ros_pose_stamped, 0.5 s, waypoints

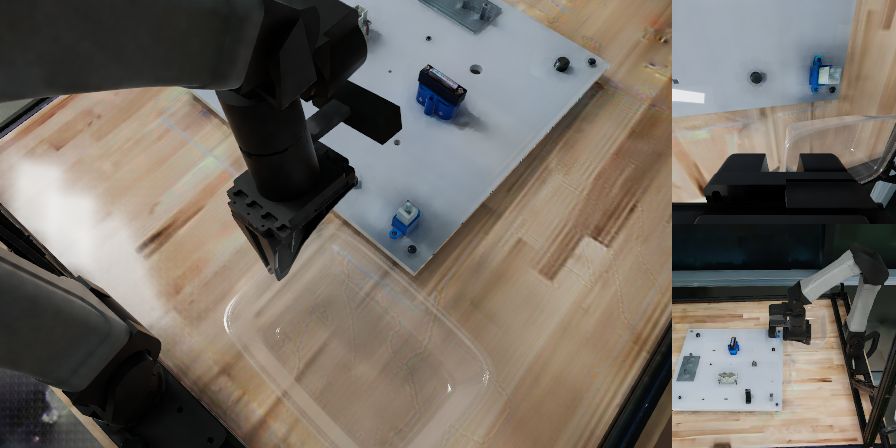R 171 -32 55, -4 -25 -97, -8 -97 25, 9. Camera 58 -207 535, 34 30 -89, 65 -76 0
pose: {position: {x: 0.1707, y: -0.0319, z: 0.0547}, orientation: {x: 0.991, y: -0.041, z: -0.014, w: 0.126}}
gripper: {position: 0.0094}

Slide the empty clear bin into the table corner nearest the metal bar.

pose: {position: {x: 0.1719, y: -0.0295, z: 0.0562}, orientation: {x: 0.992, y: -0.041, z: -0.014, w: 0.122}}
gripper: {position: 0.0000}
